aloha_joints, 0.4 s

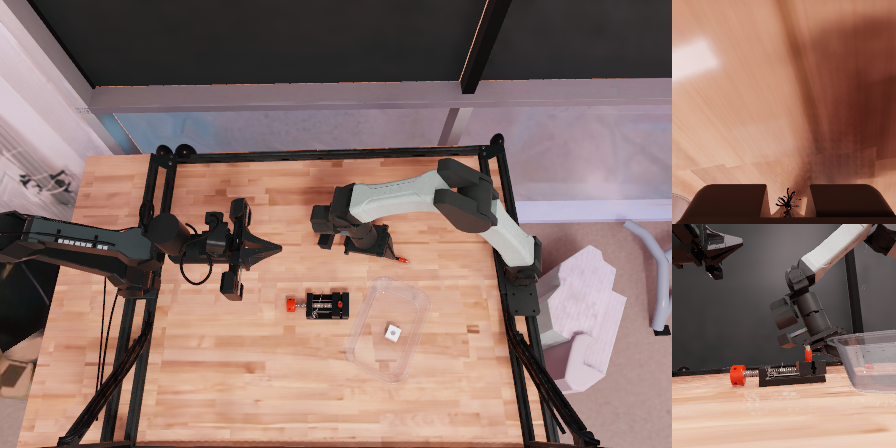R joints -11 130 93 -72 -2 5, 299 -50 22, -30 9 -95, -29 -96 0, 3. Camera 427 323 1072, 1 -40 -92, -100 1 -1
[-0.195, 2.263, 1.628, -1.259, -0.028, 0.091, 0.04]

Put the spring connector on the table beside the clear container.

[-0.193, 2.255, 1.624, -1.251, -0.017, 0.086, 0.31]
